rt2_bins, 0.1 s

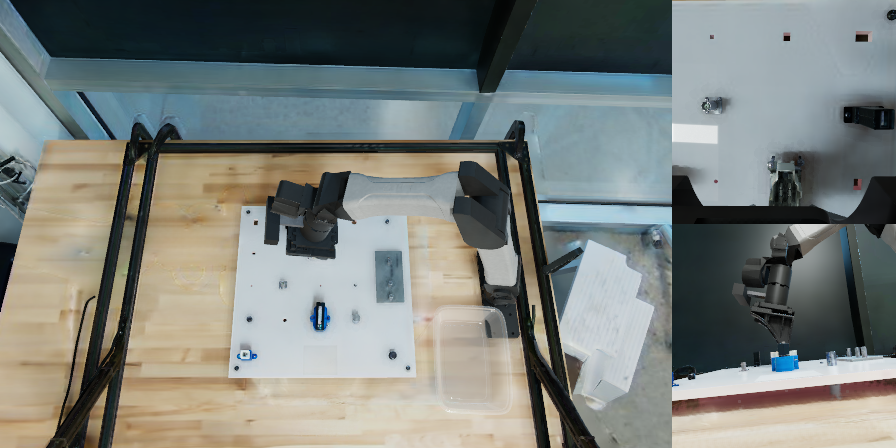R 379 -87 74, 25 2 -97, 0 -100 -2, 46. Camera 367 293 1086, -1 -39 -92, -100 1 1

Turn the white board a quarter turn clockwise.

0 128 128 124 128 130 128 104
